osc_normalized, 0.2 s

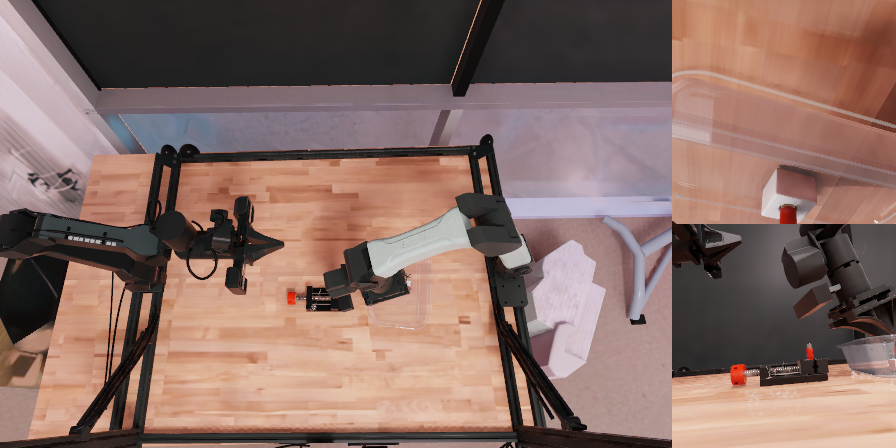R 262 43 65, -33 -7 -94, 22 -98 0, 32. Camera 439 315 1065, -1 -39 -92, -100 2 0

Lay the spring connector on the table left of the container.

[-0.010, -0.002, -0.030, 0.001, -0.003, 0.000, 0.19]
